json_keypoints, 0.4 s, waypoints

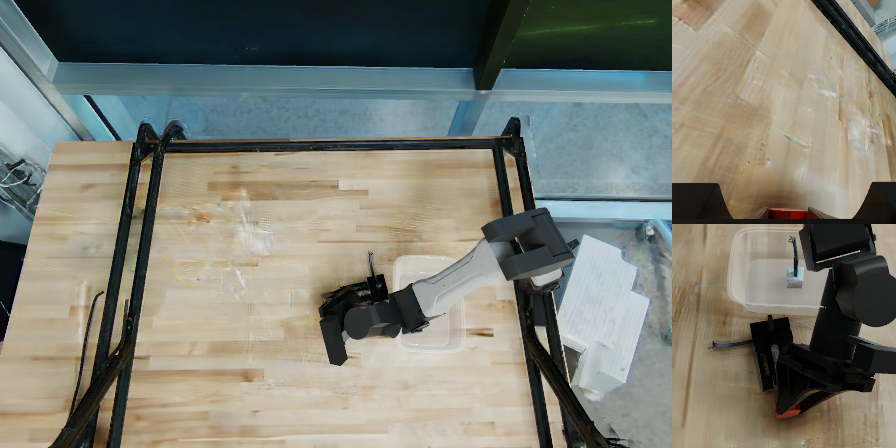R 460 46 26, 79 -24 -56, 21 -75 62, 32. Camera 446 316 1076, -1 -40 -92, -100 1 0
{"arm": {"points": [364.8, 75.2, 92.7, 454.4, 65.6, 9.4, 465.3, 26.5, 41.7]}}

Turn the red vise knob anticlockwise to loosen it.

{"arm": {"points": [369.2, 59.4, 106.8, 453.3, 69.8, 19.7, 463.2, 35.9, 33.5]}}
